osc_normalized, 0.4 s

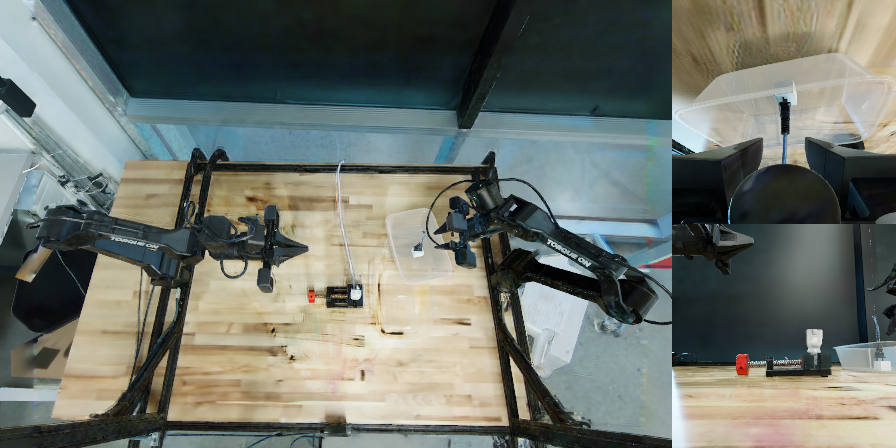R 193 -91 99, 65 0 -76, 2 100 1, 37. Camera 470 289 1036, 0 -41 -91, -100 -2 1

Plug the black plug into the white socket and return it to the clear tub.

[0.025, 0.002, -0.050, 0.000, 0.000, 0.000, 0.10]
